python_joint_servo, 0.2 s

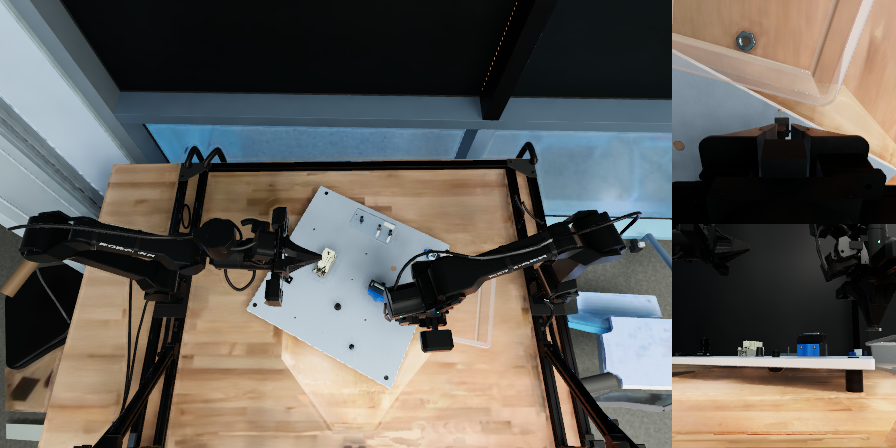R joints 14 100 74 -65 0 10, 302 73 94, 0 -1 -100, -7 100 -1, 11. Camera 480 311 1054, 2 -43 -90, -100 -1 -2
arm.servo_j([0.241, 1.747, 1.299, -1.126, 0.007, 0.174])
arm.gripper.move(0.011)

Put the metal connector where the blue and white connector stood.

arm.servo_j([0.295, 1.857, 1.426, -1.144, 0.007, 0.163])
arm.gripper.move(0.000)
